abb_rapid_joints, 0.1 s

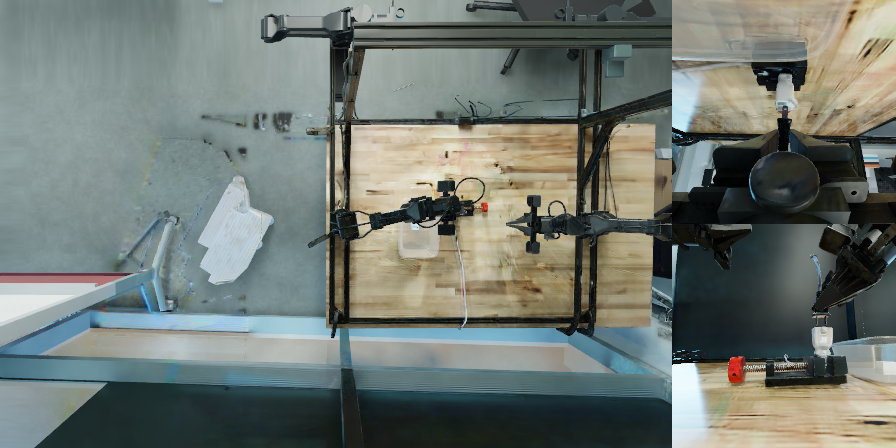R joints 11 91 48 -2 8 6, 414 54 111, 72 0 -69, -2 100 -2, 12. Camera -13 84 2009, 0 -5 -100, 100 0 0
MoveAbsJ [10.7,90.9,48.4,-1.5,7.9,5.8], vmax, fine, tool0;
g_MoveTo 12.2;

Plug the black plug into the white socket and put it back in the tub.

MoveAbsJ [10.2,85.9,47.6,-5.3,8.4,6.1], vmax, fine, tool0;
g_MoveTo 0.0;
